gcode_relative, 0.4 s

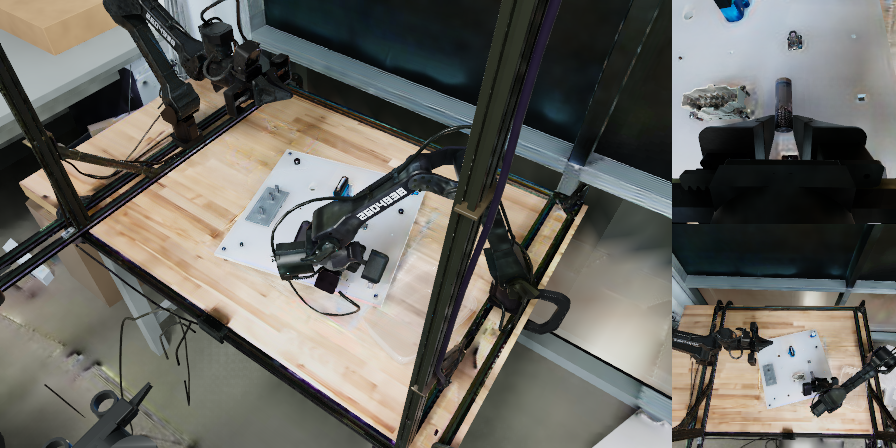R 326 105 65, 30 -60 -75, -95 -24 -19, 16. Camera -58 674 903, 39 -55 -74, -81 -58 0

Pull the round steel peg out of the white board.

G91 G1 X-3.5 Y3.7 Z-9.8 A-6.2 B7.8 C-0.3 S0.0
